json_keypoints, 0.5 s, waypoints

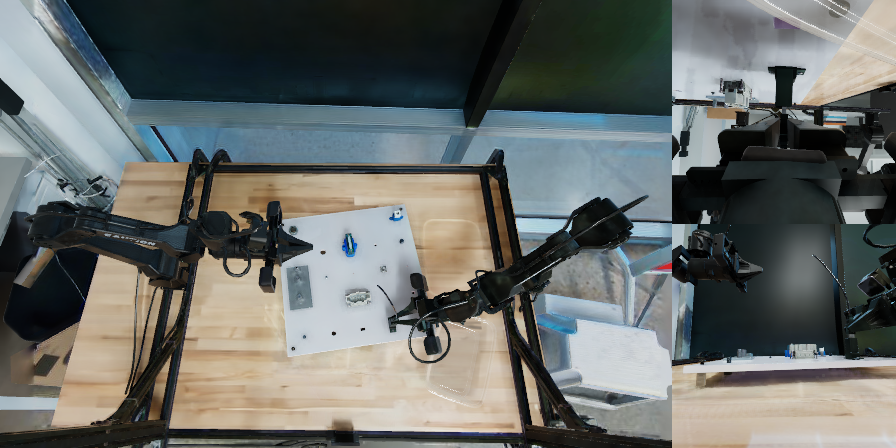R 335 106 92, 88 10 -47, -13 99 -3, 7. Camera 480 287 1034, 0 -42 -91, -100 0 0
{"arm": {"points": [230.0, 94.3, 148.1, 337.2, 92.7, 92.6, 333.8, 119.5, 91.8]}}

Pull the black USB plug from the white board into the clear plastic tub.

{"arm": {"points": [232.6, 95.8, 160.6, 342.7, 87.7, 109.5, 338.0, 127.2, 108.7]}}
